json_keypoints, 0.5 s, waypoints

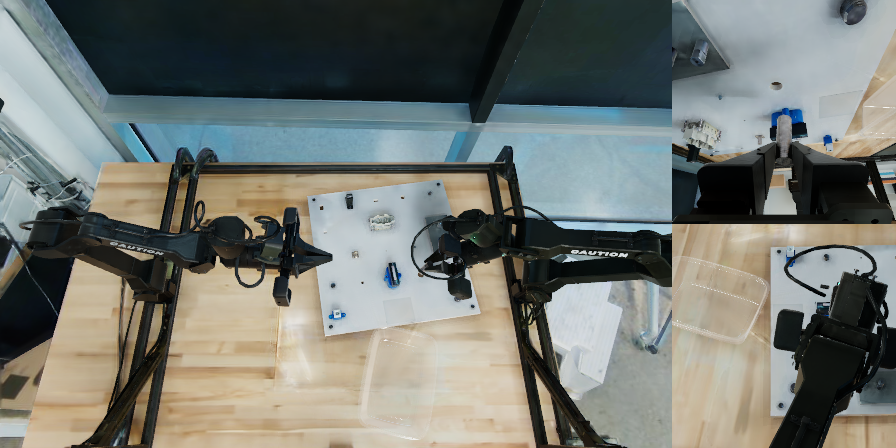R 256 -34 111, 68 1 -73, 5 100 6, 16. Camera 477 305 1038, 0 -43 -90, -100 0 0
{"arm": {"points": [174.3, -35.3, 198.3, 255.2, -52.2, 109.5, 257.0, -16.5, 111.5]}}

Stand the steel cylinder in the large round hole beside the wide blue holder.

{"arm": {"points": [171.9, -42.4, 185.7, 253.6, -51.4, 97.6, 254.4, -31.4, 98.6]}}
